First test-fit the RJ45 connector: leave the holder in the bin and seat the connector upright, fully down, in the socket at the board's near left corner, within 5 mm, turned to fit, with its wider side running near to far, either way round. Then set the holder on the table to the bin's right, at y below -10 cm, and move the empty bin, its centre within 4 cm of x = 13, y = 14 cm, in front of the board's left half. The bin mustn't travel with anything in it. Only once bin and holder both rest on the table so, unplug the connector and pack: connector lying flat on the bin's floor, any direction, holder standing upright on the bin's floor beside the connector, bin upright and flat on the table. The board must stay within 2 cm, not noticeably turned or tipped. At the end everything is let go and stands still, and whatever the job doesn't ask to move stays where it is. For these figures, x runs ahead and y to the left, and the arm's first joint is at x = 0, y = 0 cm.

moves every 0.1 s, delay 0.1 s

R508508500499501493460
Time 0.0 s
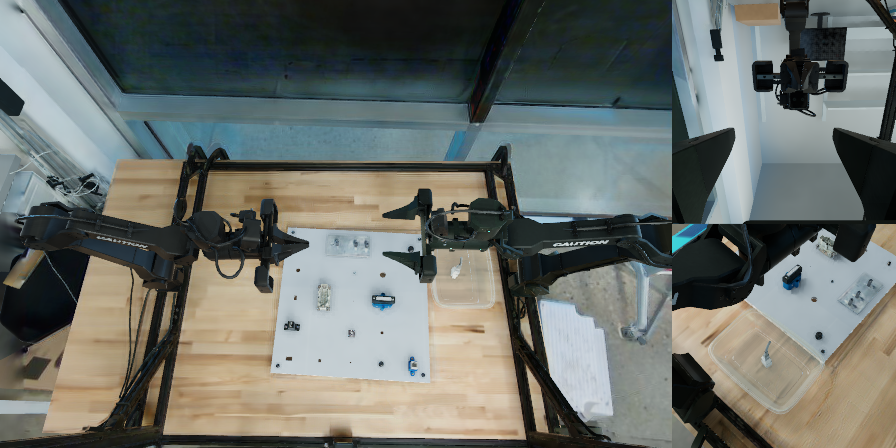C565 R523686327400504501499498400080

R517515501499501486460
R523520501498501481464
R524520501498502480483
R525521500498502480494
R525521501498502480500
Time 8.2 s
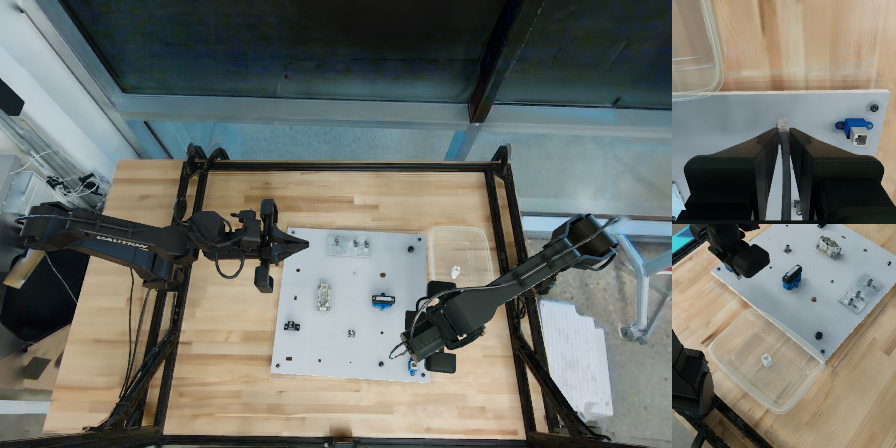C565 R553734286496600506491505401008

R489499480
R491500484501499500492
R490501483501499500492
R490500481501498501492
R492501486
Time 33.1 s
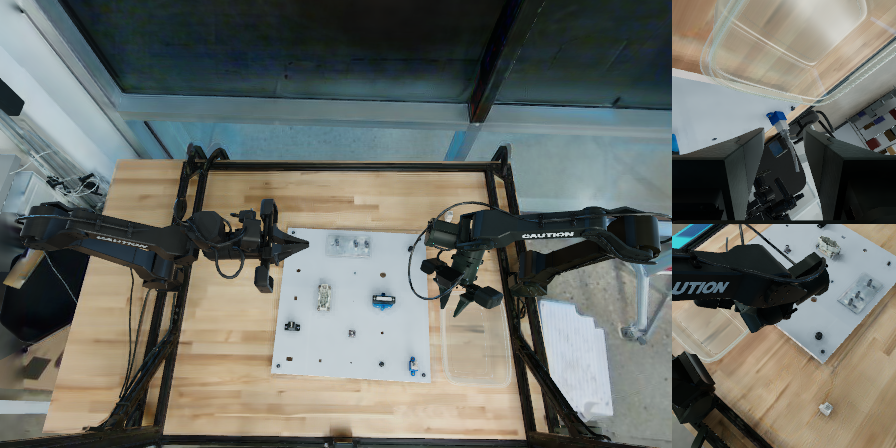C565 R566733299479563426568455443032

R485502483493487514500
R485502482493488514500
R484502482493488514500
R484502482493487514500
R485502482493487514500
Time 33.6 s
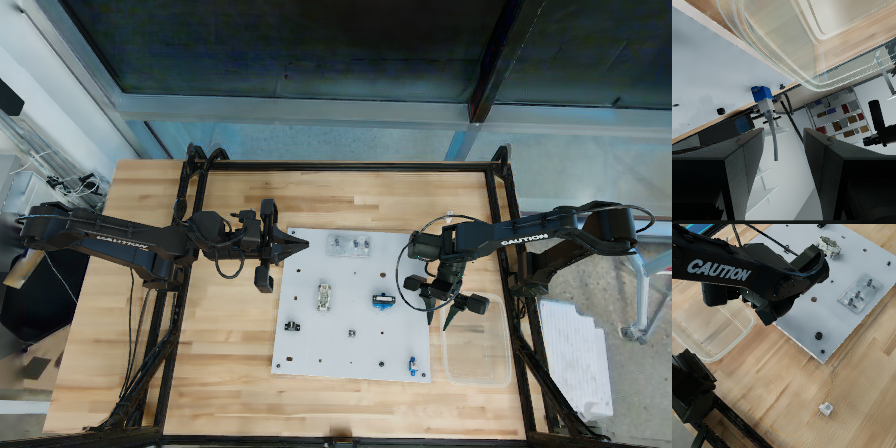C565 R558735291483549415588468464032

R485502482493488514500
R485502483493488513500
R490501489495493508500
R492500491496494508500
R492501491496494507500
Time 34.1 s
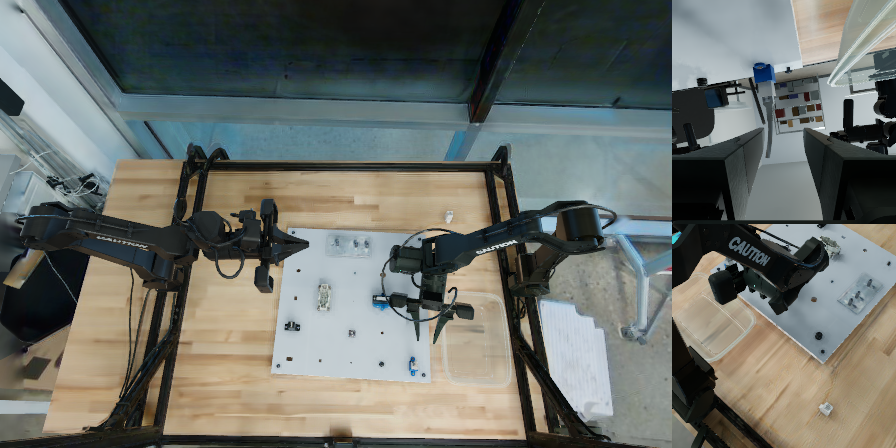C565 R552736284490537408597485483032

R492501491497493507500
R493501493497495506500
R496500496498497503500
R497500497499498502500
R497500496499497503500
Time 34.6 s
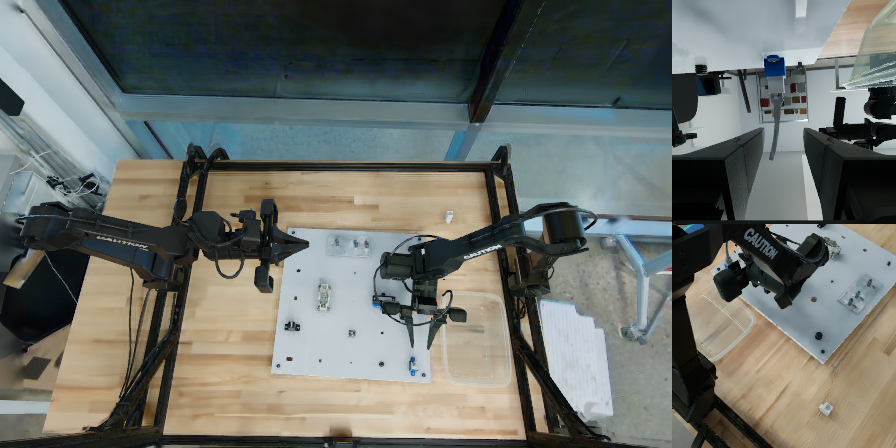C565 R549737281495532406599493492032

R496501495498497504500
R495501496498497504500
R496501496498497504500
R497500497499498503500
hold
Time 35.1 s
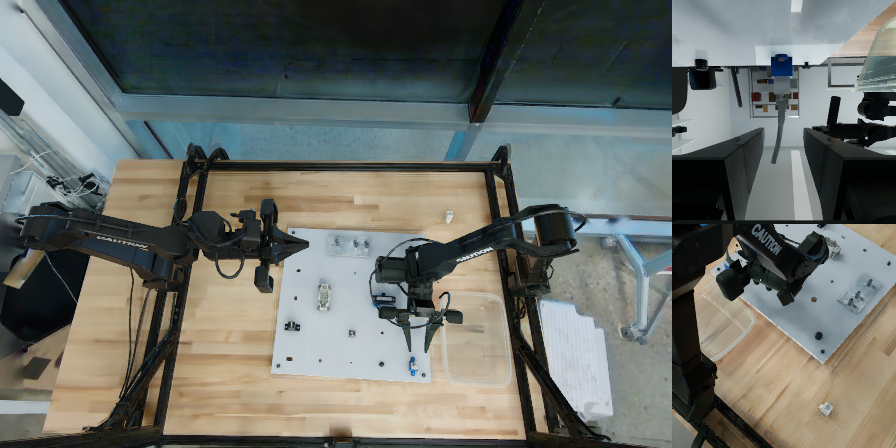C565 R547738279498530405600499497032

hold
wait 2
R499502495
R499503489
R500502492
R500502493
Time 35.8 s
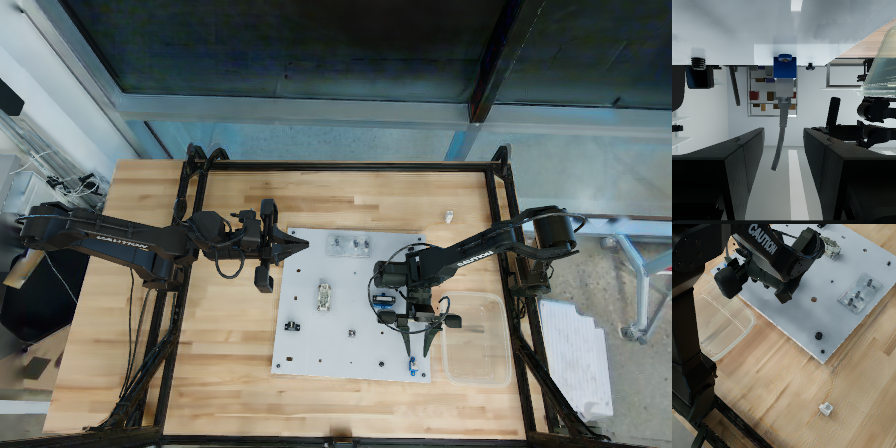C565 R547738277498529404600500498032

R499502493
R499503492
R499502495
R500502495
R500502495
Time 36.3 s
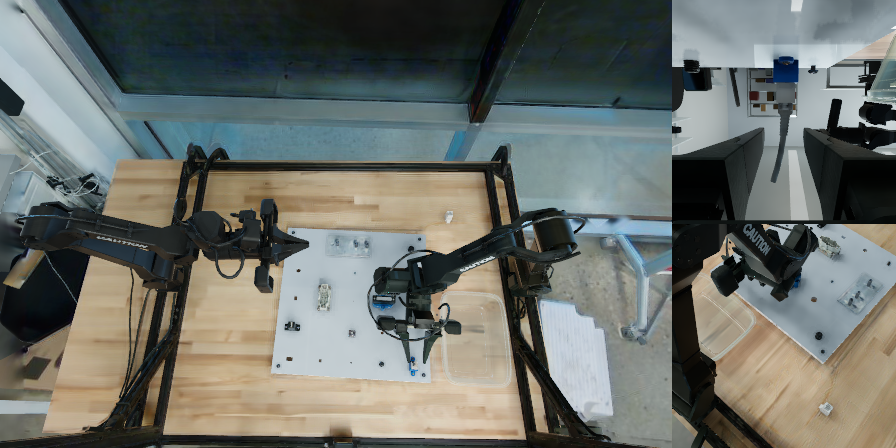C565 R546739274498530405600500498032

R500502494
R500502495
R500501497500500500468
R500501500500500500468
R500500500500500500479
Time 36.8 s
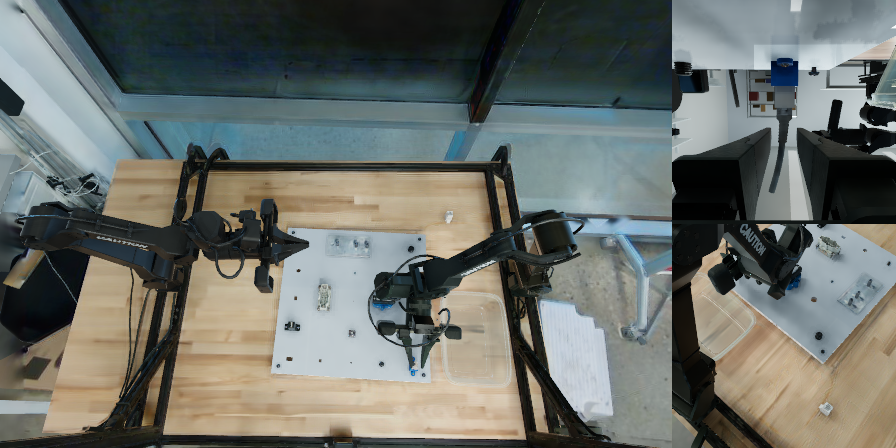C565 R546740271498530405600500498014

R500500500500500500493
R500500500500500500493
R500500500500500500493
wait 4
R500491500
R500482500
R505483503506500500493
R511489506513500500493
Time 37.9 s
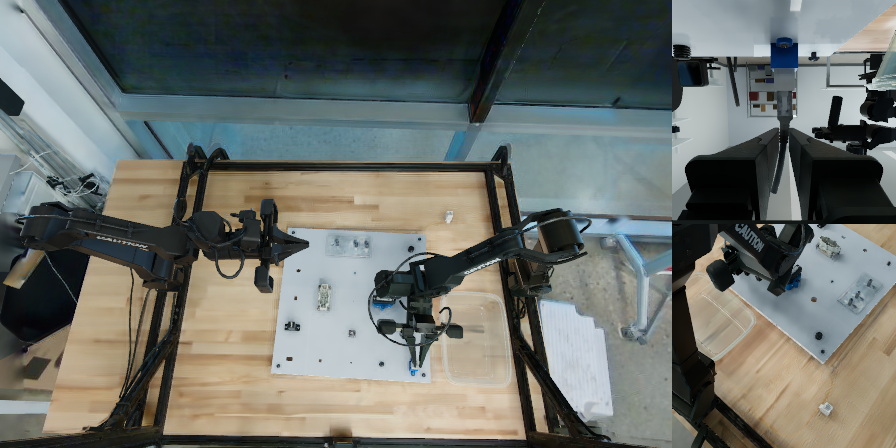C565 R546736271498531405600499498007

R515496508518500499493
R516500509519500499493
R516501509520500499493
R517501509521500499493
R516502510521501499493
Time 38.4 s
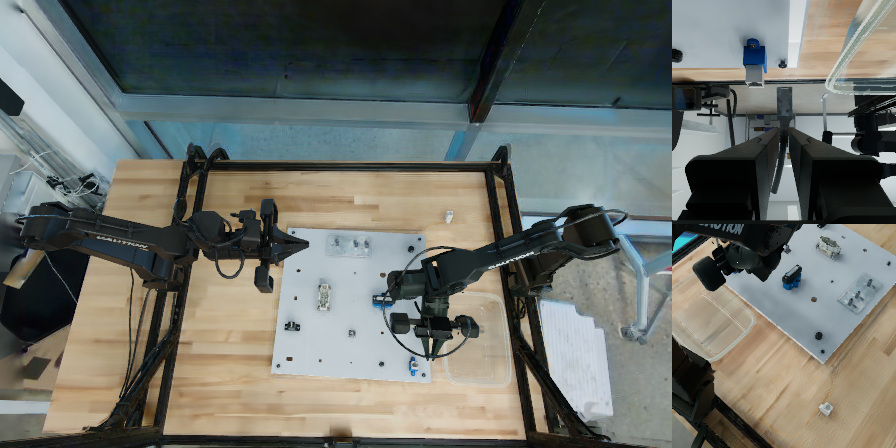C565 R554734275500558419600498498007

R516502510520501500493
R516501509520500500493
R517501510520500499493
R516501510520501499493
R516501510521501499493
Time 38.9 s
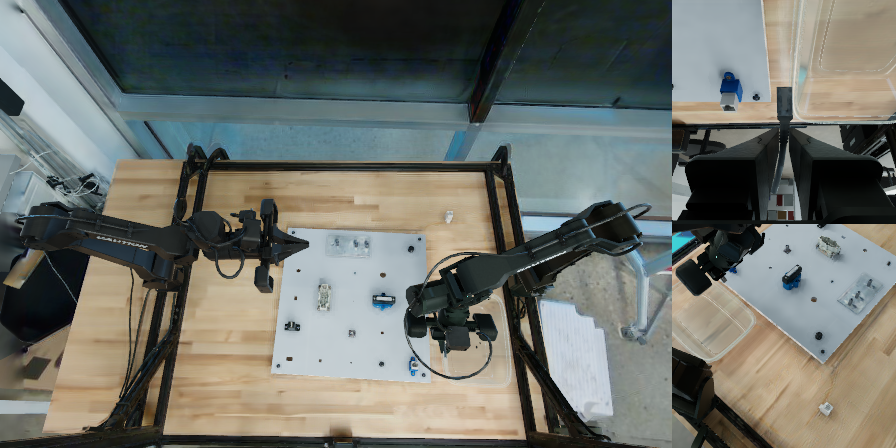C565 R563735280501583444600497498007

R516502510521501499493
R516504511520500499493
R516508510520500499493
R516512509520500500493
R516520509520501500493
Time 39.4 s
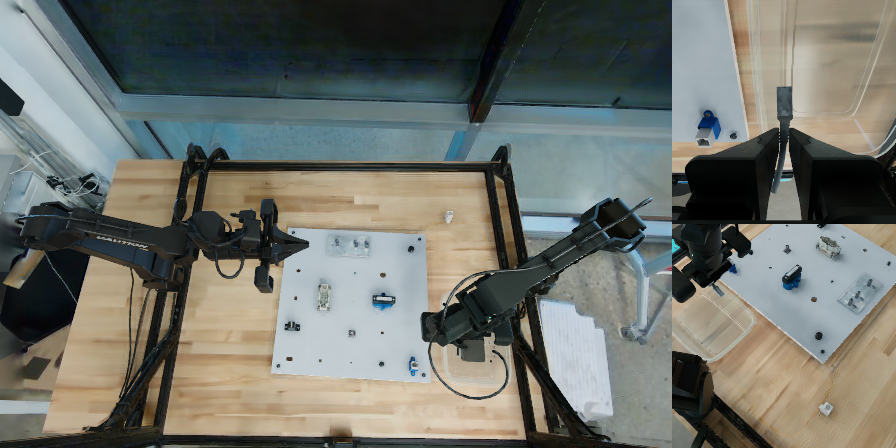C565 R571737284503597477600496496007

R515526509520501499493
R513529507518500499493
R509526505513500499493
R507522504510500500493
R505517503507500500493
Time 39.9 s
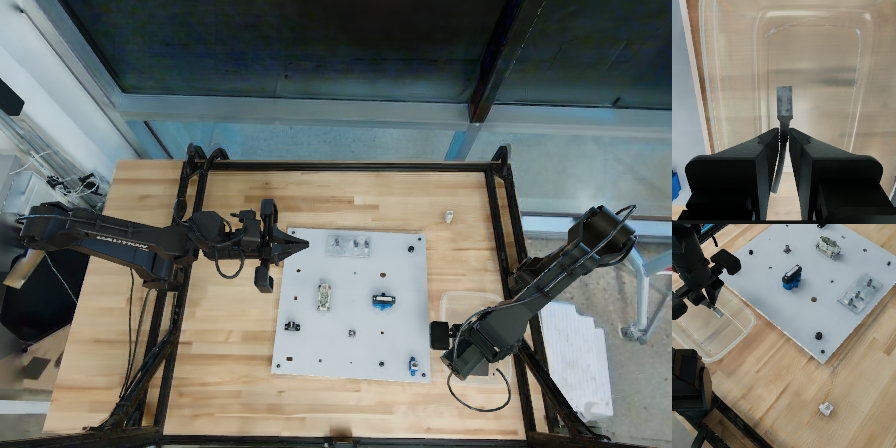C565 R577749287505600506600495495007

R504514502505500500493
R502511501504501500493
R502509501504501500493
R502508502503500500493
R502506501
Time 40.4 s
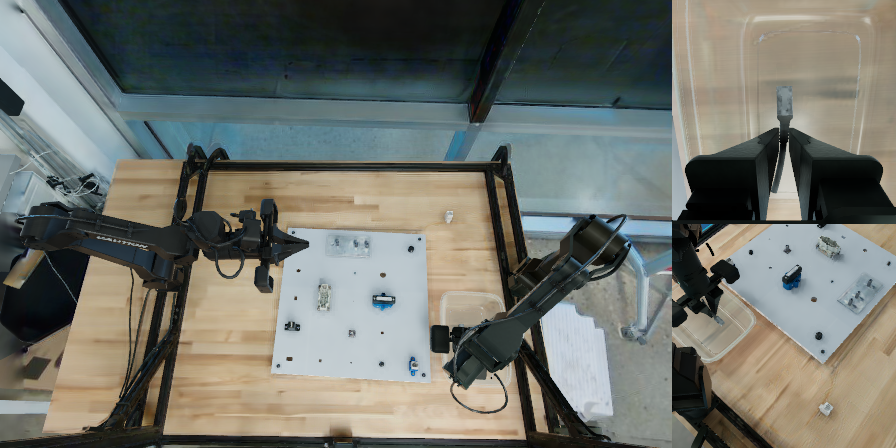C565 R579755288505599514600496494007

R501505500
R500505500
R500506500
R500506500
R500504500
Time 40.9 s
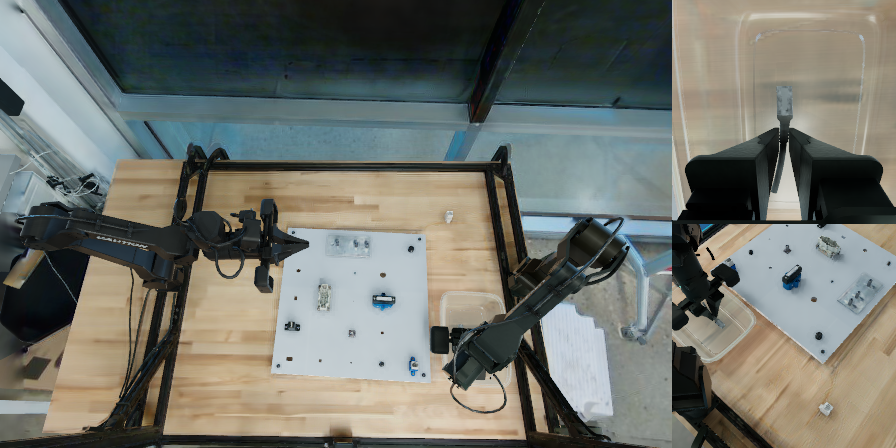C565 R579757288505599515600496494007

hold
hold
hold
R500500500501500500517
R500500500501500500517
R500500501500500500514
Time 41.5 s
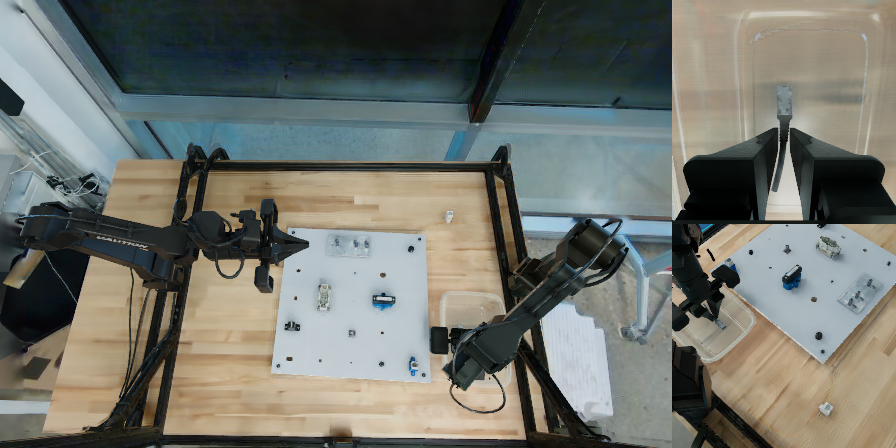C565 R579758288505599515600496495015

hold
hold
hold
hold
R500487499
R500475500
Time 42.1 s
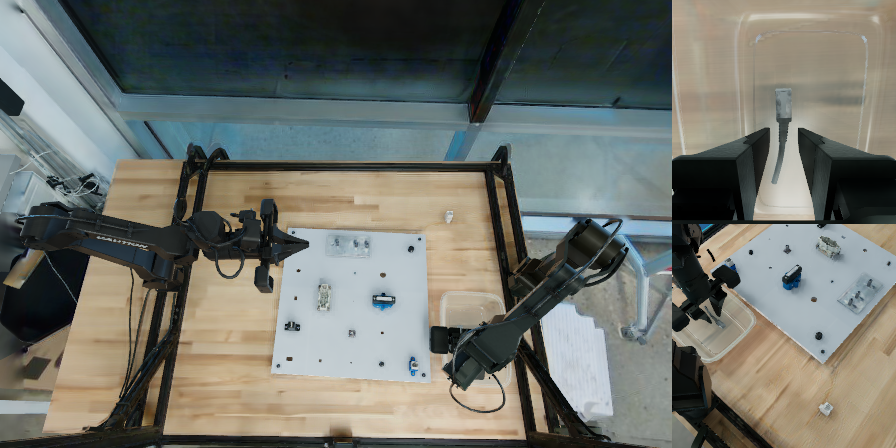C565 R579757288505599515600496494022

R500459502500501500500
R500450505500502500500
R500461518499510501513
R500478529498517502513
R500492534498520502508
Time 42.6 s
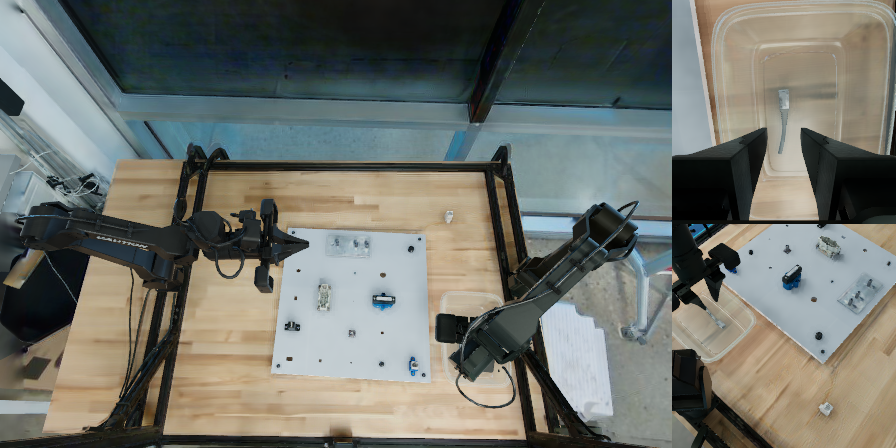C565 R579739293505599514599497486030

R500497534498520501500
R500501535498521501500
R500501534498521502500
R500500534499520502500
R499500534498520502500
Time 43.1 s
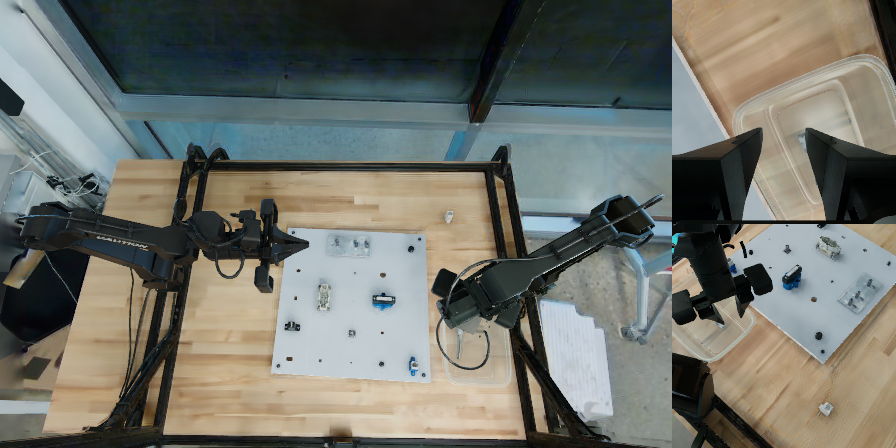C565 R579738309506599509588499452035

R500500535498520501500
R500500534498520501500
R500500534498520502500
R499500534498520502500
R499500534498520502500
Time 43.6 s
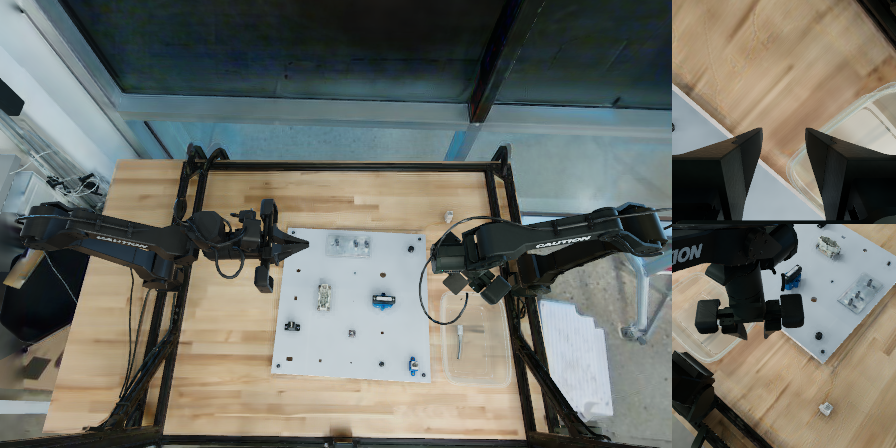C565 R578738325505600504565499424035

R499500534498520502500
R499501534498520502500
R499500535498520502500
R499500535498520502500
R499500534498520502500
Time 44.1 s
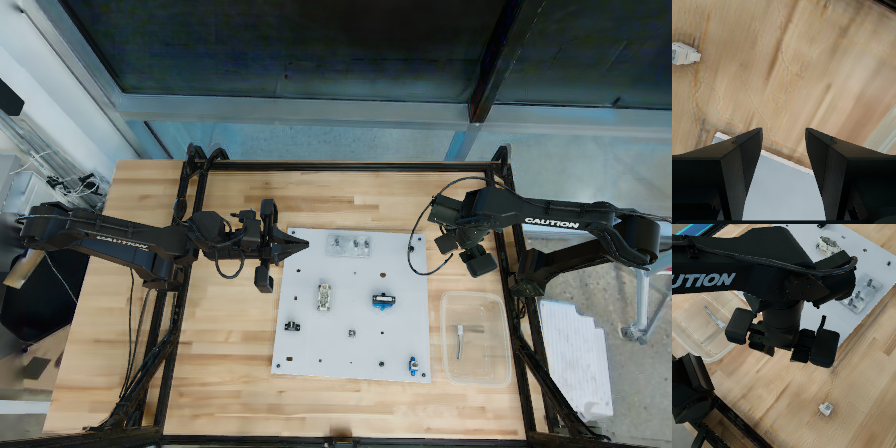C565 R578738341502600499535498406035

R498501535498520501500
R498501536498520501500
R499501522499512501500
R500504518500507501500
R500507519500505500500
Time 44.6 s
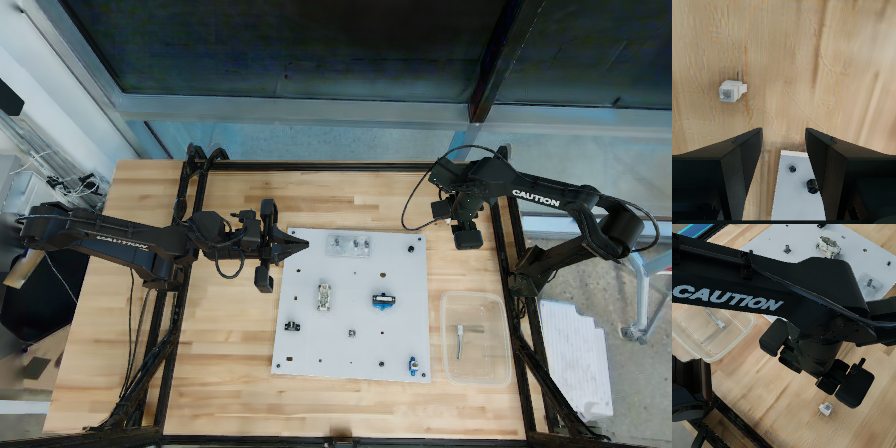C565 R577739356500600496507496400035

R499507522500505501500
R499505517499504501500
R500504514499503500500
R500503508
R500503506
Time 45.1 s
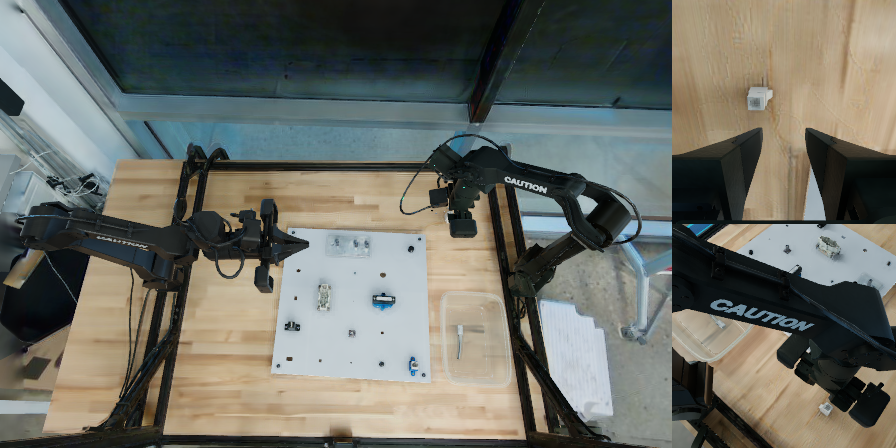C565 R576741364499600496500496400035

R500504506
R500504507
R500503506
R500503505
R500503505
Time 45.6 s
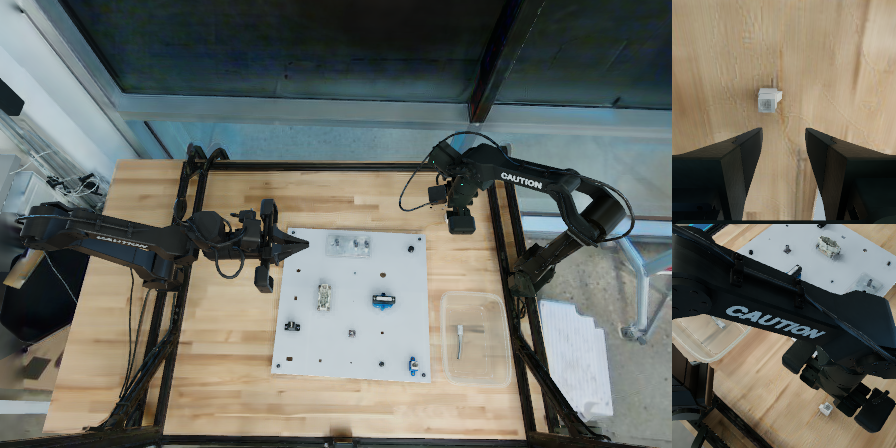C565 R576743367499600495500495400035

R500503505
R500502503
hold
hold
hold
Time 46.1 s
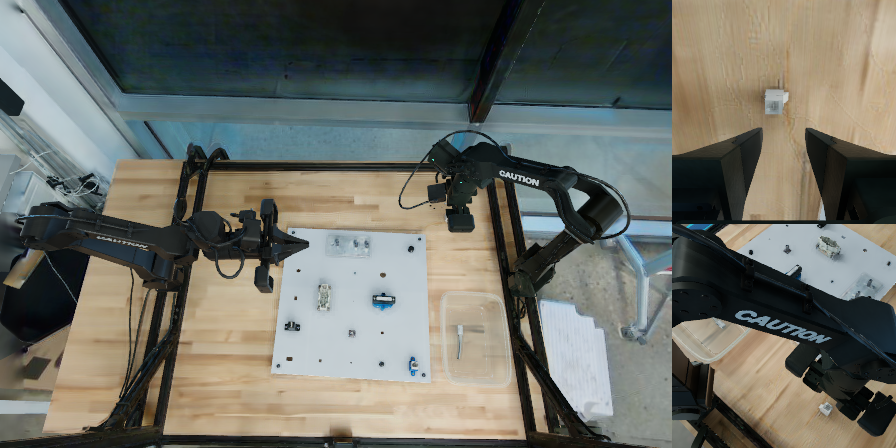C565 R576744368499600495500495400035

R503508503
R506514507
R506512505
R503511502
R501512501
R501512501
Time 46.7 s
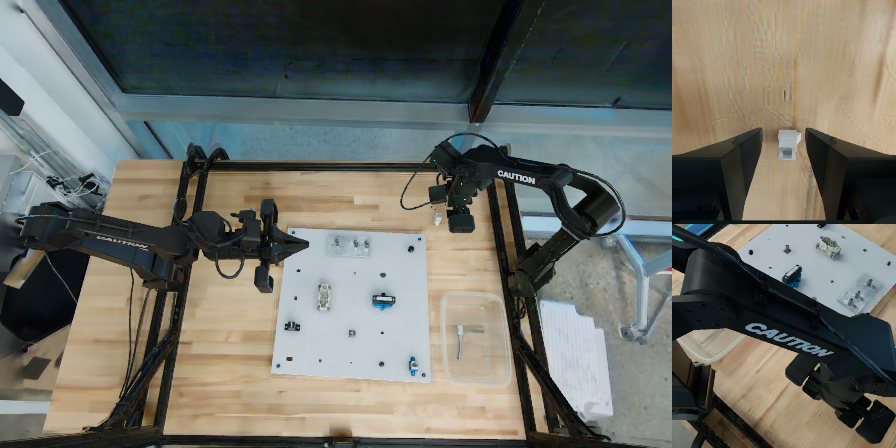C565 R578749370499600495500495400035

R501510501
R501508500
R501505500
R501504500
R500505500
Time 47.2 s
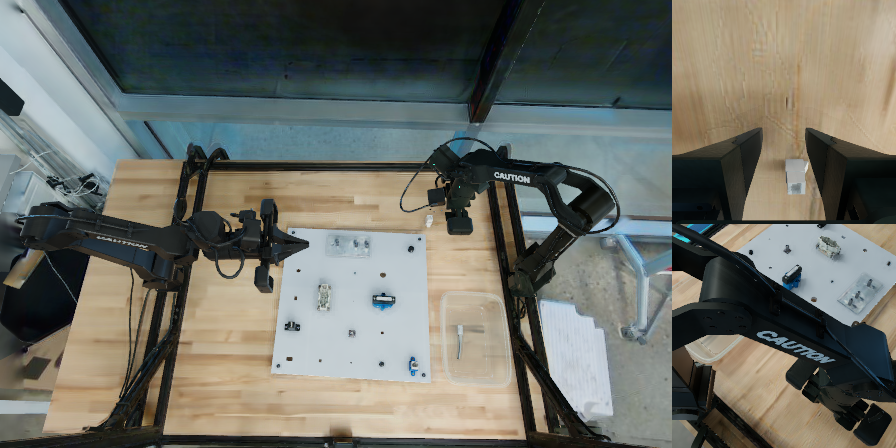C565 R578753370499600496500496400035

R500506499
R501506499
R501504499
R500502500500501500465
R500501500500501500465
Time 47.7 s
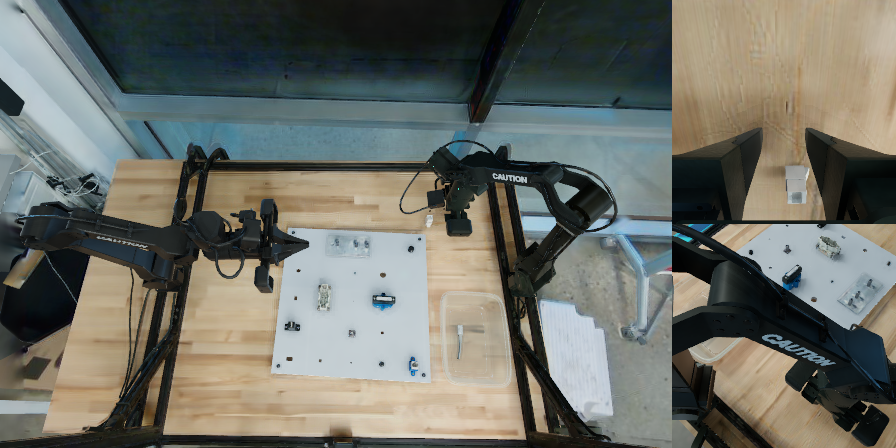C565 R579755370499600496500496400029

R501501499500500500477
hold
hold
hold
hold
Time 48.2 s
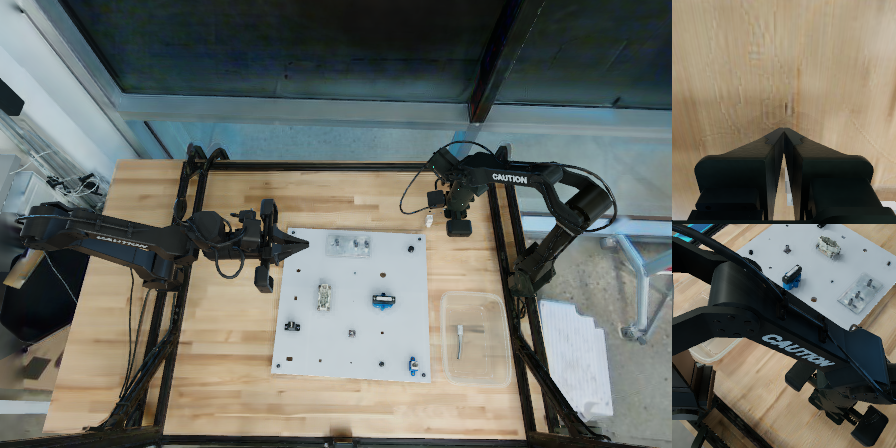C565 R579756370499600496499496400000

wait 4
R499491500500500500536
R497481499500500500536
R488471497500500500528
R481468493500500500508
R477479492
R479493493
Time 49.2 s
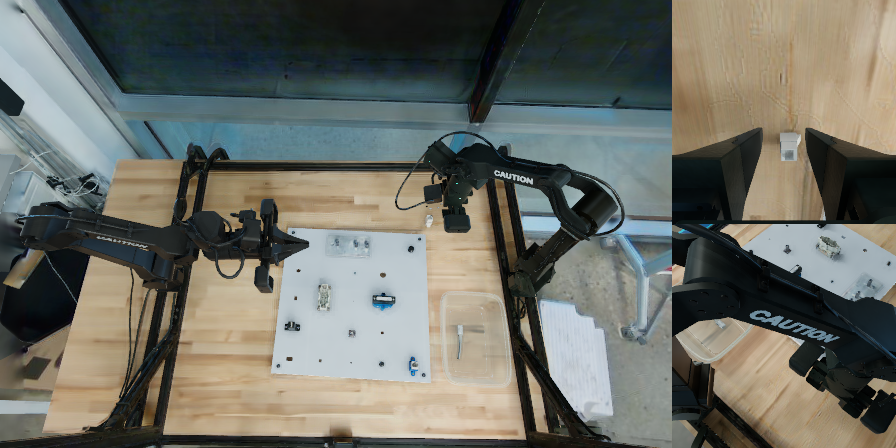C565 R573745368499600496500496400035

R482499496
R486499497
R489499497
R492500498
R494500498
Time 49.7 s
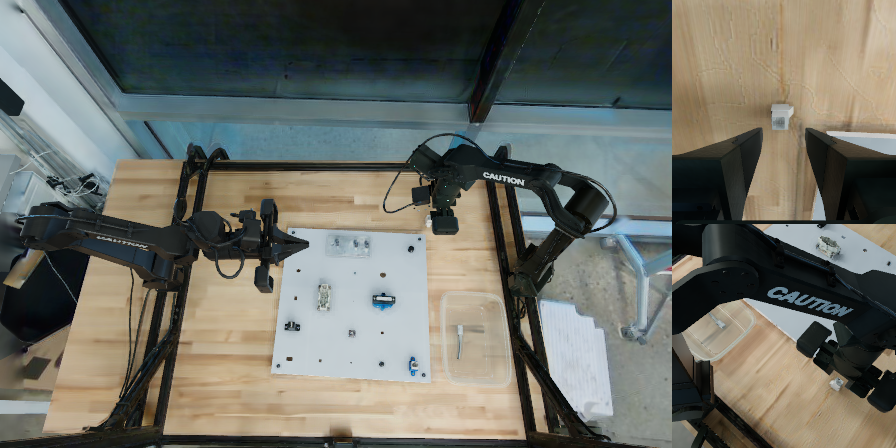C565 R566744366499600496500496400035

R494500498
R494500499
R494500499
R494500498
R495500499
